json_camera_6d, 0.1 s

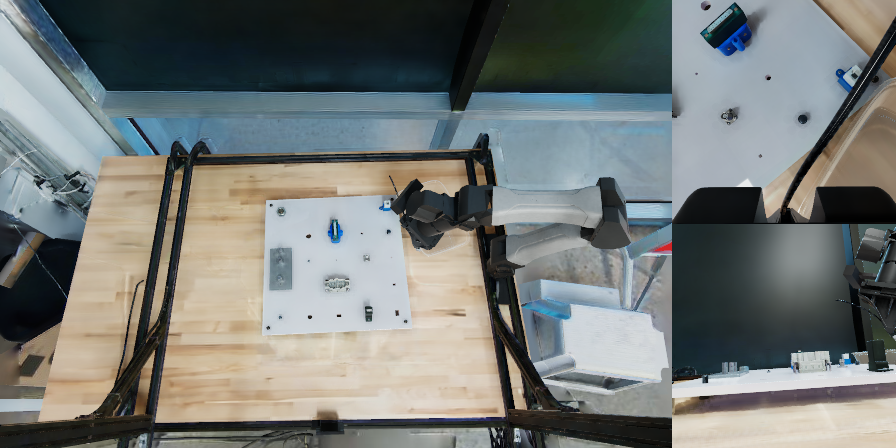R 208 51 1030, -39 21 90, 60 -68 42, 6. Camera 1076, -1 -39 -92
{"arm": {"position": [0.208, 0.051, 1.030], "rotation": [-0.696, -0.703, -0.144, 0.600, -0.680, 0.421], "gripper": 0.006}}

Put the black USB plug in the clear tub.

{"arm": {"position": [0.214, 0.021, 1.027], "rotation": [-0.642, -0.763, -0.069, 0.673, -0.605, 0.427], "gripper": 0.000}}
